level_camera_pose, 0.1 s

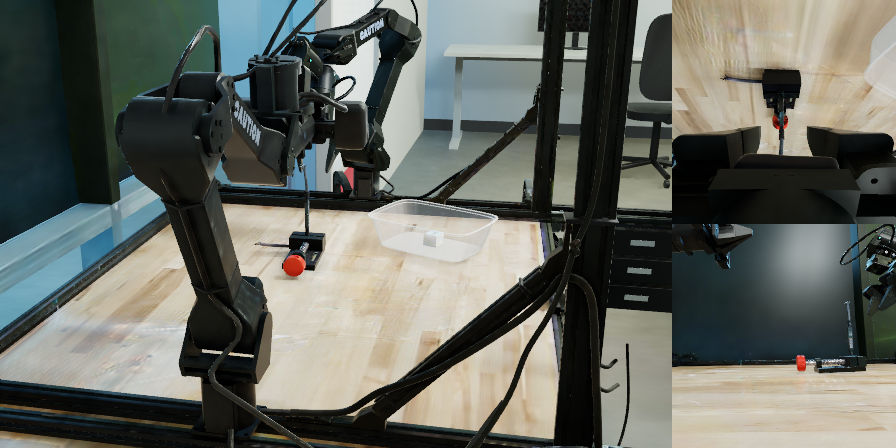R -39 344 1447, -6 79 -60, 99 -1 -12, 43. Camera 489, 0 30 95, 100 0 0
R490586612494579440599499488043

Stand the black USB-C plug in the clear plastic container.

R490588611494581442599499488042
